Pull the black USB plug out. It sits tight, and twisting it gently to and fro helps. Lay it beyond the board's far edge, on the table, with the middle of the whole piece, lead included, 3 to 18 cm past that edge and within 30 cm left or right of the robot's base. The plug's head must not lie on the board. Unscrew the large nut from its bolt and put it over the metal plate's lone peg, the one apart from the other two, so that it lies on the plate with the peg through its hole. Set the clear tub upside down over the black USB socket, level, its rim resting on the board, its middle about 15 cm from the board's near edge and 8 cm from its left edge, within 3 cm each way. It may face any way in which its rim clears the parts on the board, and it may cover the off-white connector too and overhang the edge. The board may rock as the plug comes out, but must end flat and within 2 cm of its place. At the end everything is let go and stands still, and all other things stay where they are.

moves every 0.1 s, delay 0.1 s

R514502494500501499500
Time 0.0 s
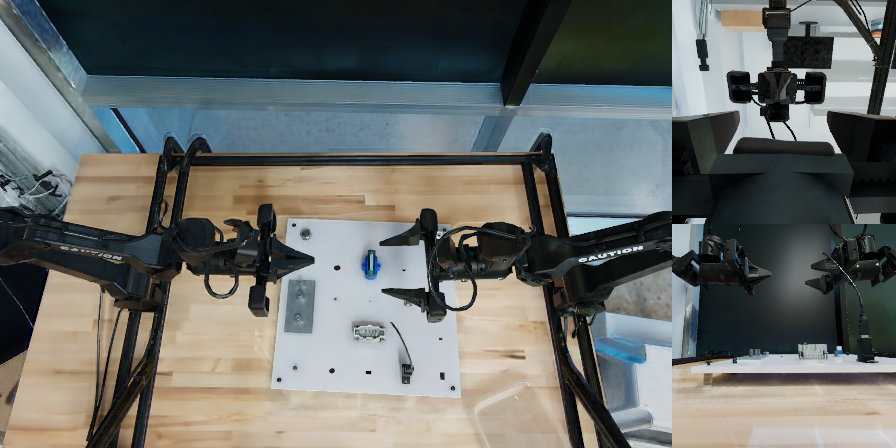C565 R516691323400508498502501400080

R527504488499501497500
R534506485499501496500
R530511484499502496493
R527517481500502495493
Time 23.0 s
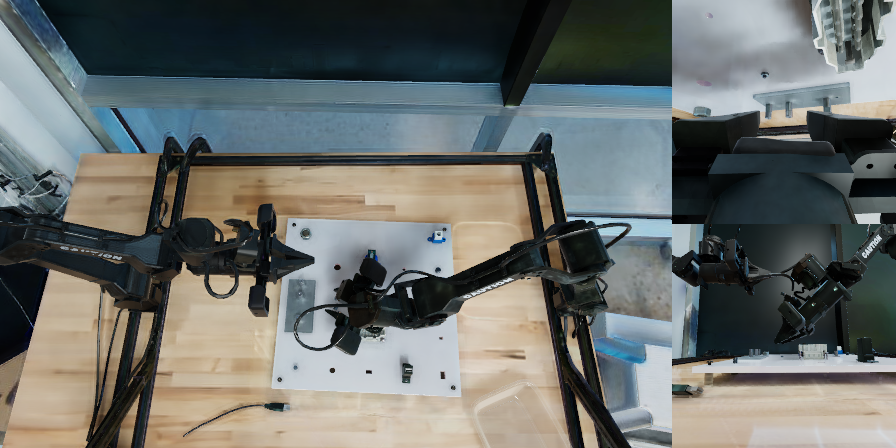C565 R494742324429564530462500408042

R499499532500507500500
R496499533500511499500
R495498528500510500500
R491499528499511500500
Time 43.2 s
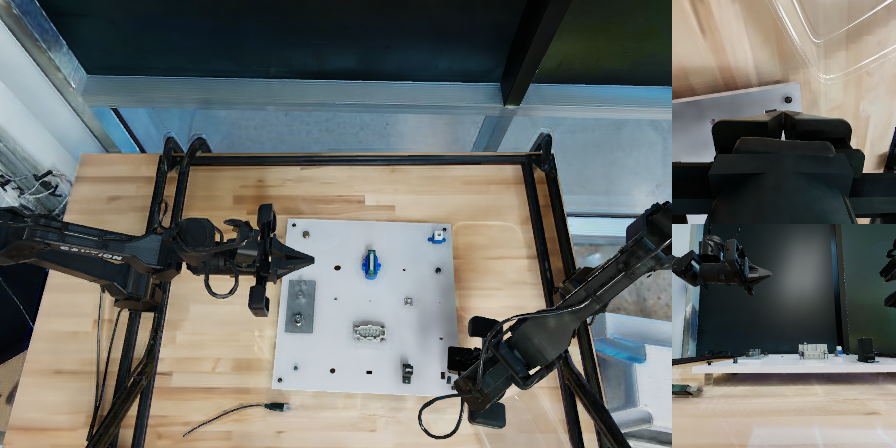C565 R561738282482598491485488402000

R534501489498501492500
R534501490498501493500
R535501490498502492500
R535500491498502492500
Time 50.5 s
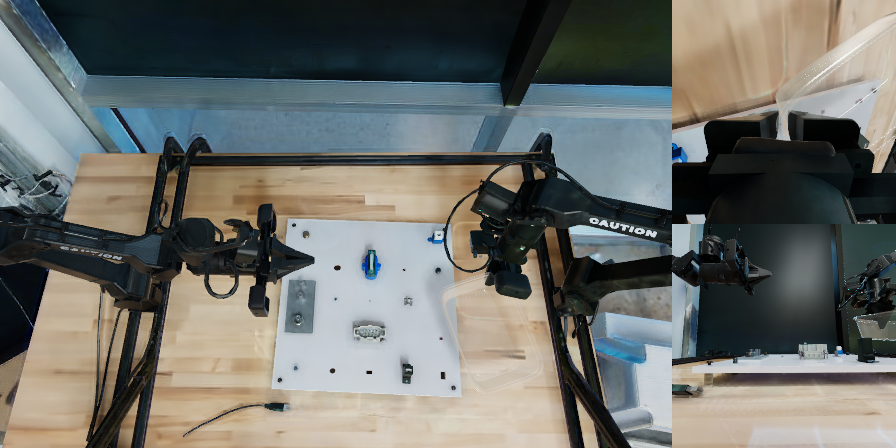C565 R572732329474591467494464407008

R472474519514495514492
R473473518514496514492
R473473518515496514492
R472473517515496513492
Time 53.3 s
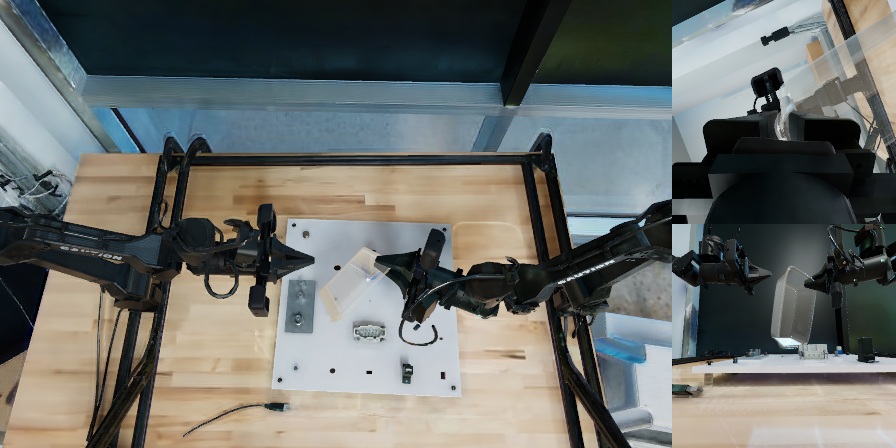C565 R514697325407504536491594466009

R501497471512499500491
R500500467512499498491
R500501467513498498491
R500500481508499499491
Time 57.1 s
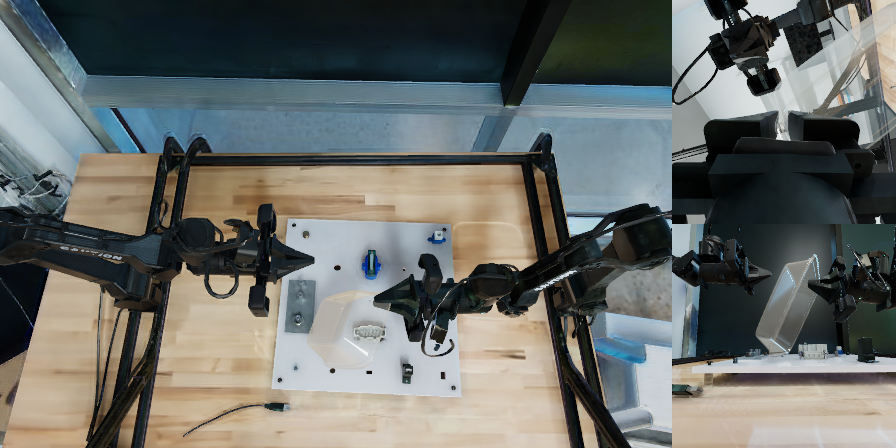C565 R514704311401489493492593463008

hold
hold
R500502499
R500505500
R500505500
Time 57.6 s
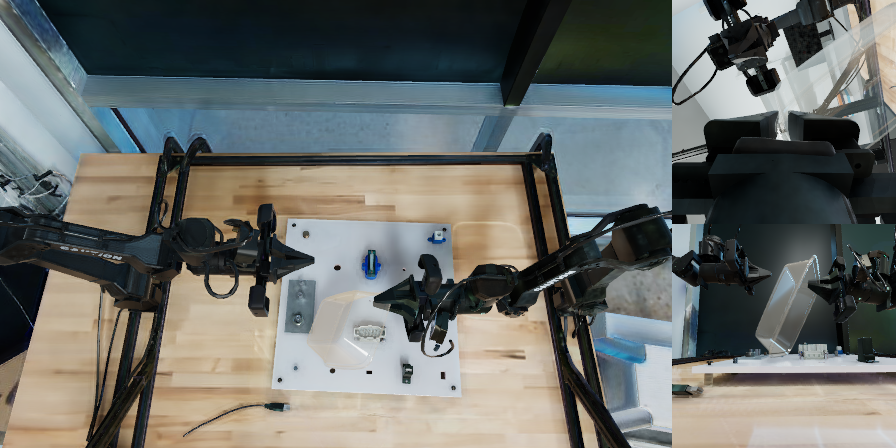C565 R513704311401489493492593463008

R500504500
R500503500
R500504500
R500505500
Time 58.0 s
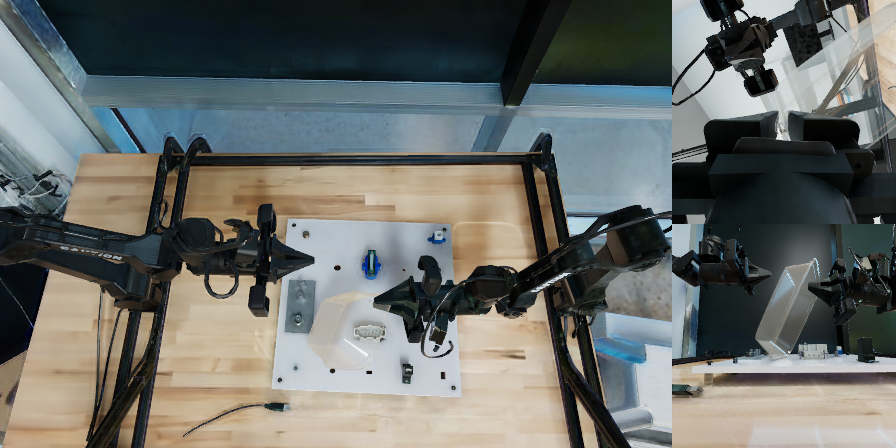C565 R514705311401488493492592463008

R500505500
R500500500
hold
hold
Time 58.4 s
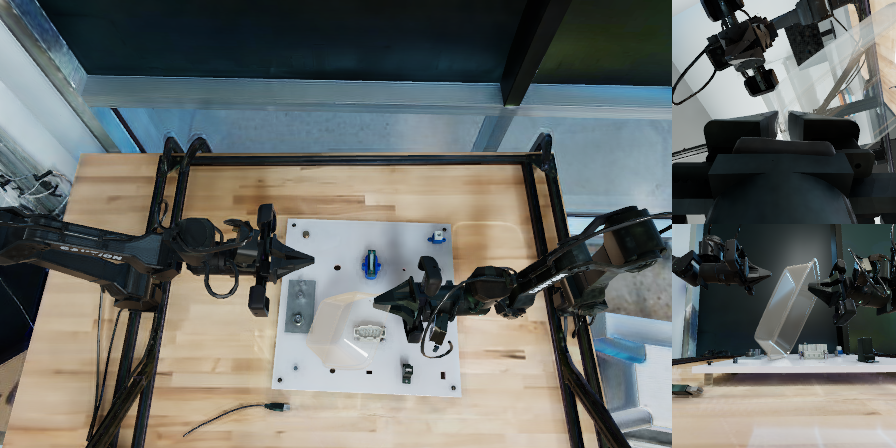C565 R513706311401488493491592463008

hold
hold
R505502497502500498514
R511502494504500495510
R516505494504500492520
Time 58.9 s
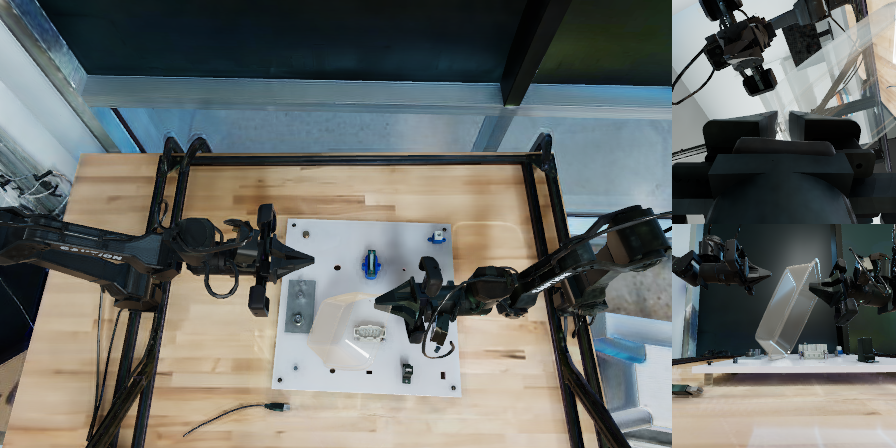C565 R515706310401490493493593464013

R517507496504501490512
R518509496503502491520
R518509496504502491513
R518511496504501492520
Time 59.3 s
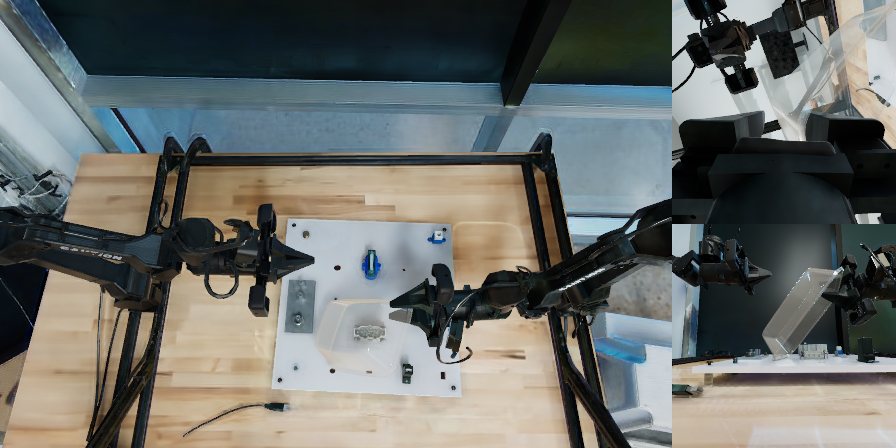C565 R522709308400503494505595469037

R518513495504500492513
R517515495504500492520
R514514496504499494513
R510511498504500495508
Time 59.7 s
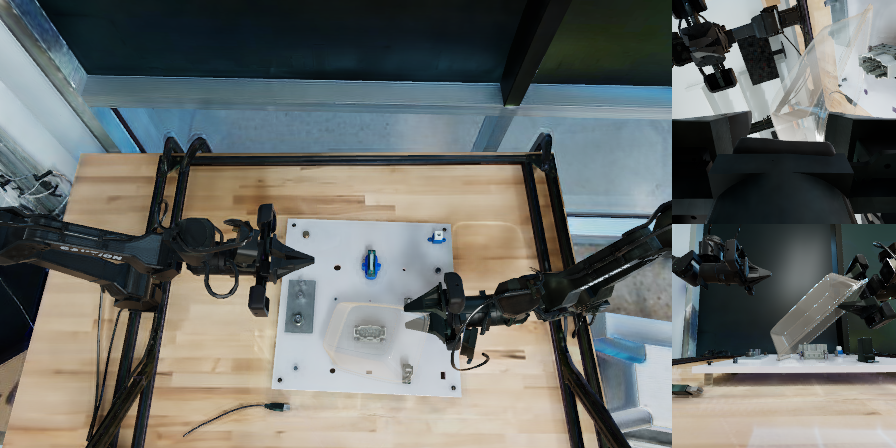C565 R529715306401515495516595474061

R507509497503499496511
R505508496502498497511
R504507498502498498507
R503505497502498498500
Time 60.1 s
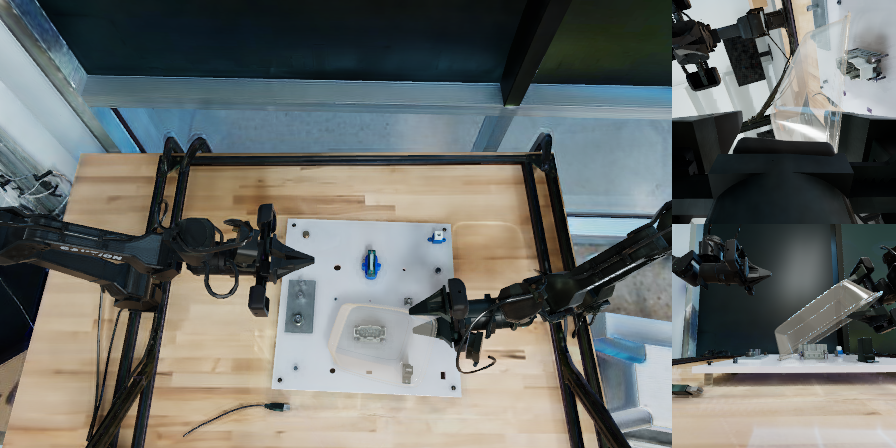C565 R531718305402520494521595478075

R503505498
R503505498501499499500
R503505499502499498500
R502504499
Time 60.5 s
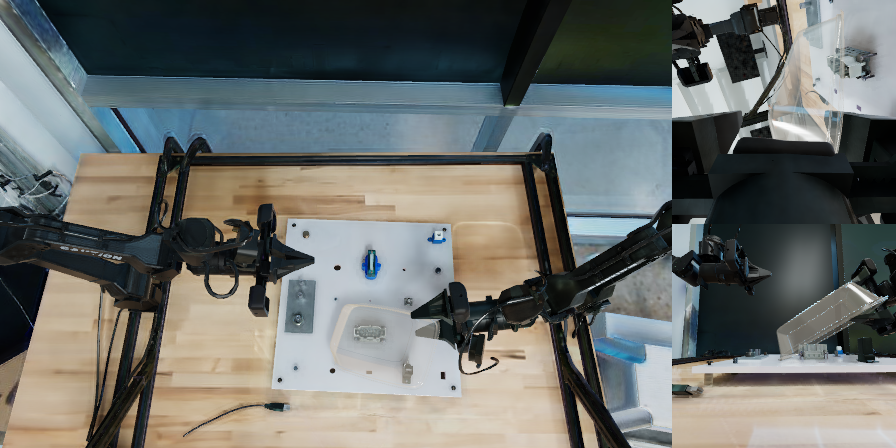C565 R533721304403522493523595481075

R501502499
hold
hold
hold
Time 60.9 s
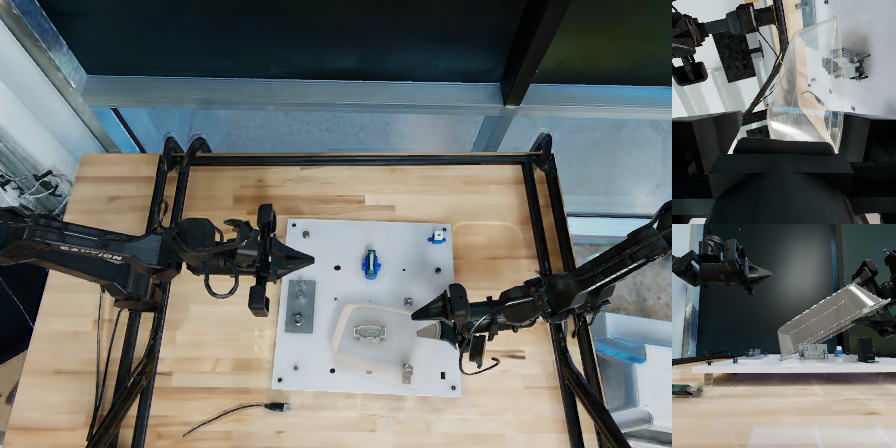C565 R533722304403524493525595482075

R505510498502499497500
R510521497505498493500
R512525496506497491500
R512523496506497492500
R510521496505498492500
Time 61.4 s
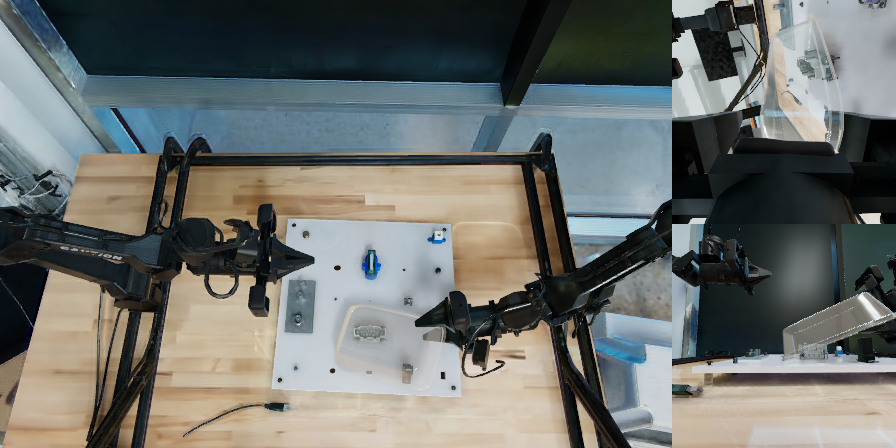C565 R537729303406533491534594489075

R508521497505498492500
R505518497504498492500
R504517498504499493500
R504513497507497493500
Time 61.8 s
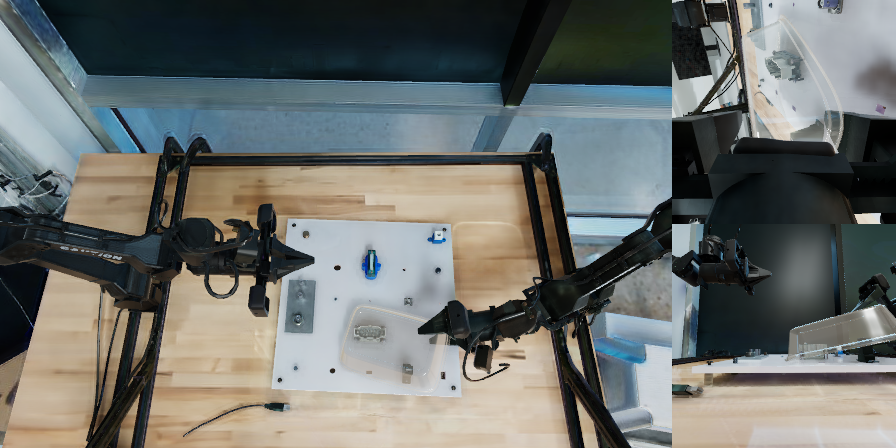C565 R540737302410543492544590496075

R505509496509495492500
R507507498506497493500
R509506500502499495500
R512506501500500497500
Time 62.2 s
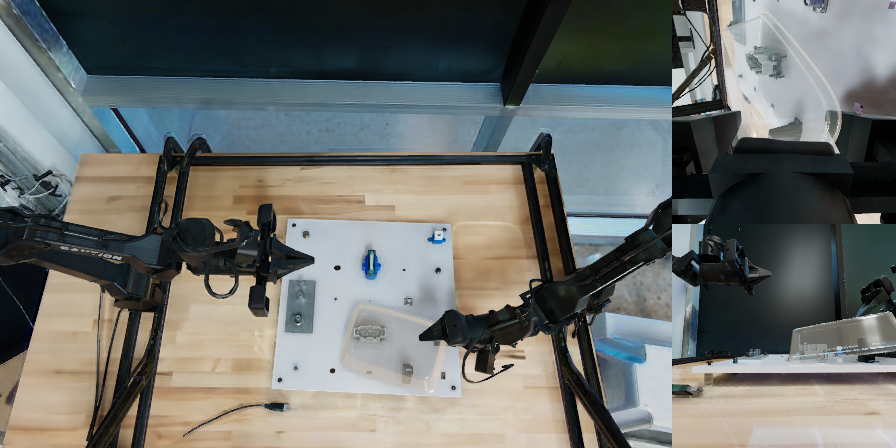C565 R542740301415552492552586505077

R512504502
R511503501
R509502500
R507501500
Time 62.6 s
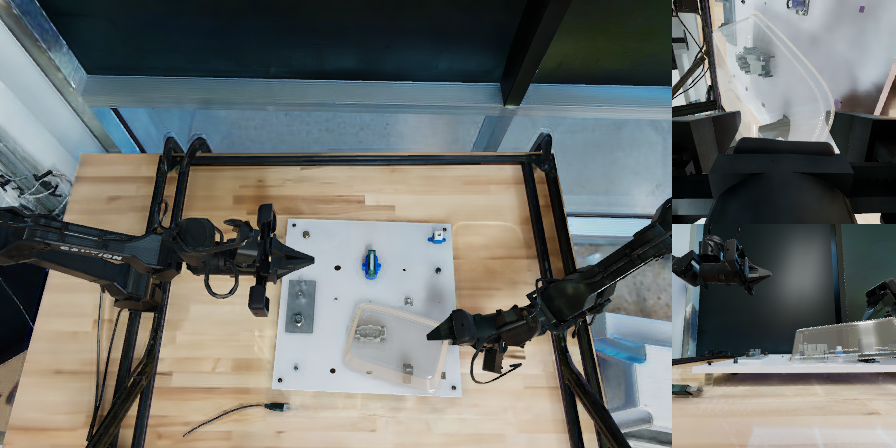C565 R546742301416554492554584505077

R506500501
R506499501
R506499500
R505501500
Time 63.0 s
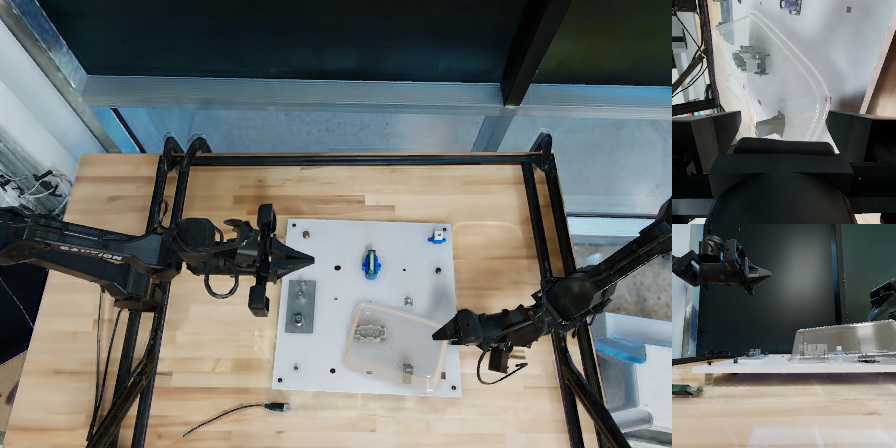C565 R549742302416554492554584505077

R503500500
hold
hold
hold
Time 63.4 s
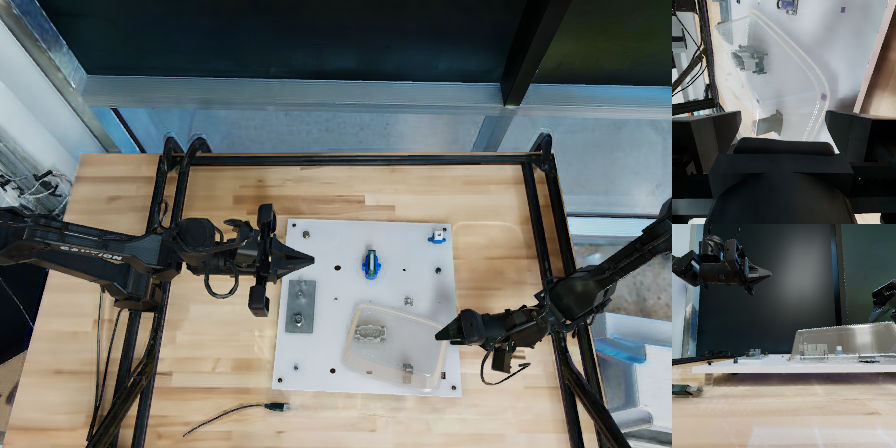C565 R550742302416554492554584506077

hold
hold
R507498501
R513495502
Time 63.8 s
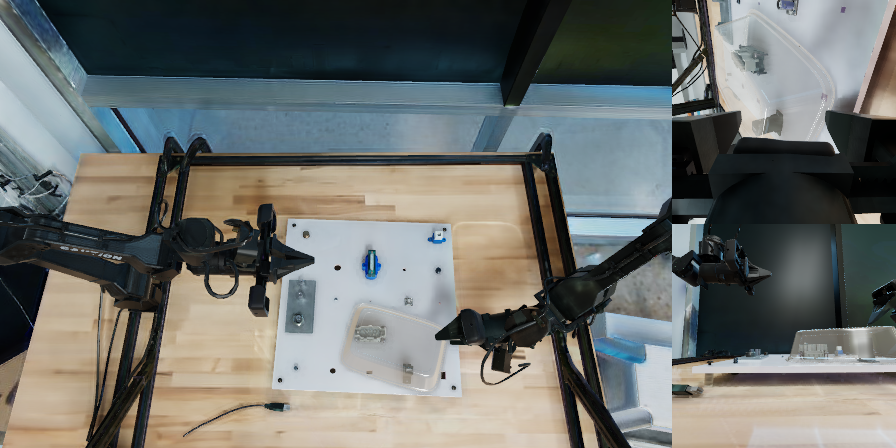C565 R550741302416554492553584505077

R517485502
R518474502
R514461501
R511455501
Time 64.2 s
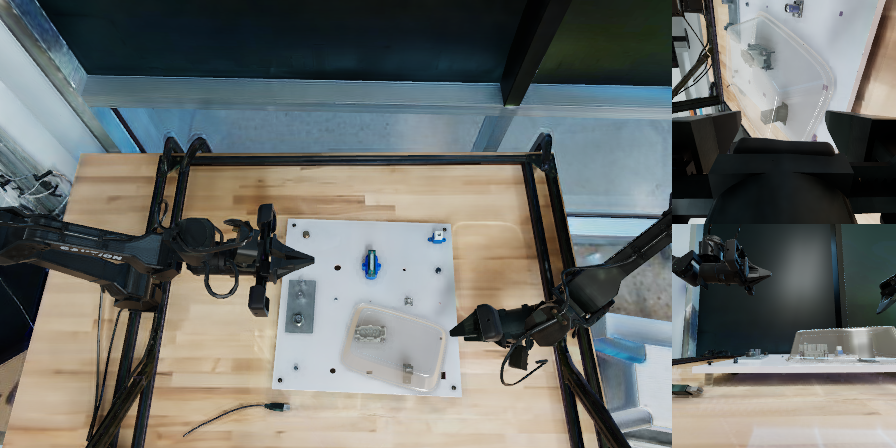C565 R557734302416554492554584506077

R506470501
R503490500
hold
hold
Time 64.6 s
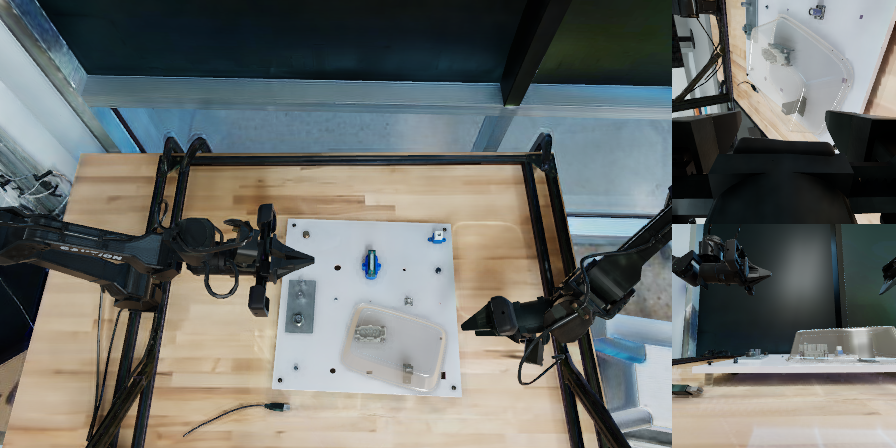C565 R559724302416554492553584505077

hold
hold
hold
hold
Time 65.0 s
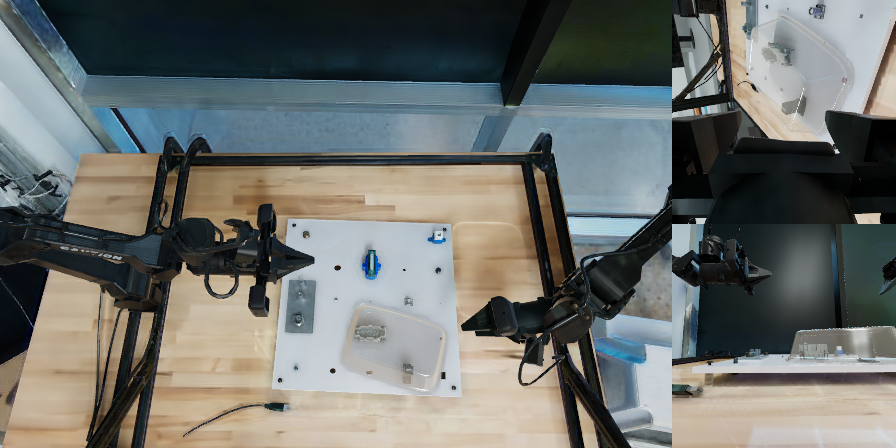C565 R559724302416554492553584505077

hold
hold
hold
hold
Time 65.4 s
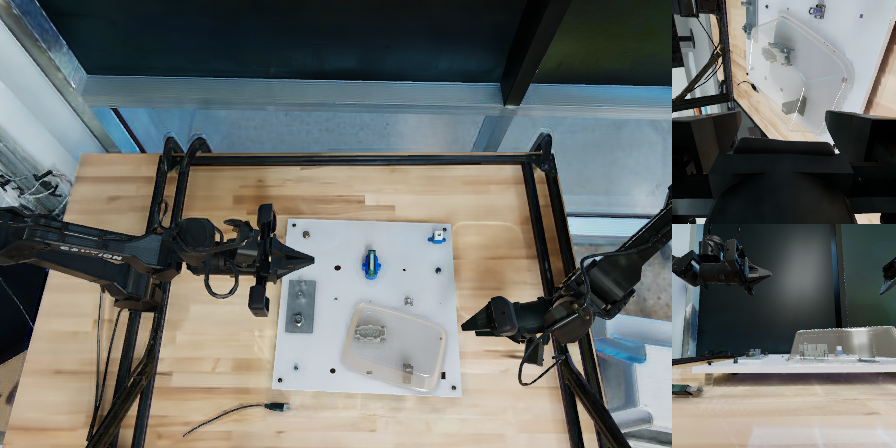C565 R559724302416554492553584505077

hold
hold
hold
hold
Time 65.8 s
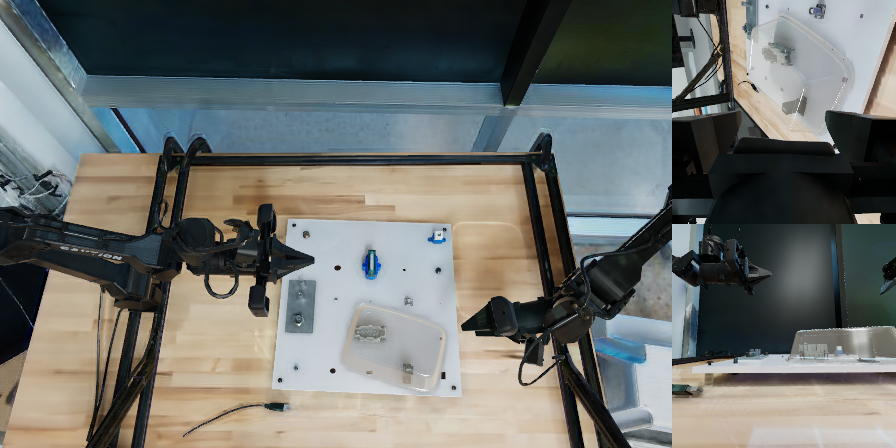C565 R559724302416554492553584505077

done
